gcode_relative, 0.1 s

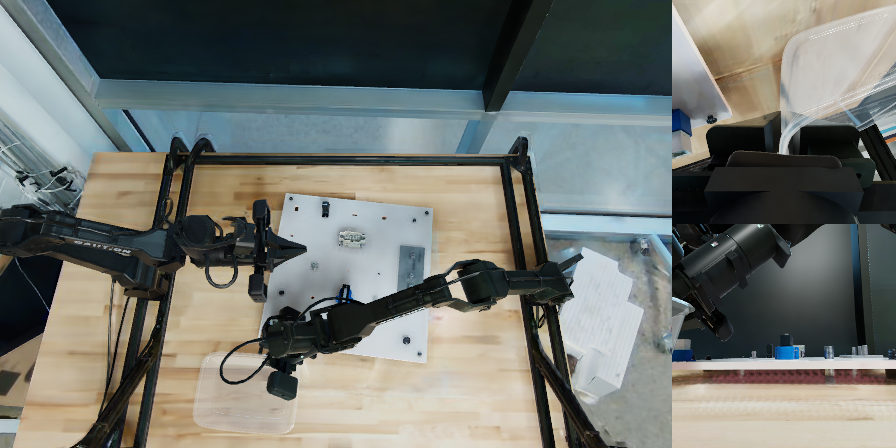R 626 162 58, 69 19 -70, 6 95 32, 3. Camera 467 283 1053, 1 -41 -91, -100 0 -1

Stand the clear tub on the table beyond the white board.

G91 G1 X2.6 Y0.3 Z-3.4 A0.0 B0.0 C0.0 S0.0
